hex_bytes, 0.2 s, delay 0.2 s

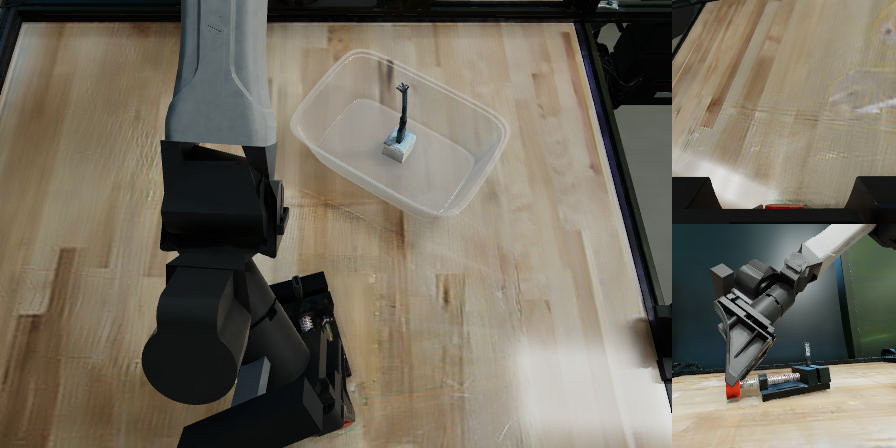R -3 557 92, 45 67 -58, -89 35 -29, 31. Camera 584, 0 89 45, 100 0 0

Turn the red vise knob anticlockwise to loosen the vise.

8158147F8948807941C04
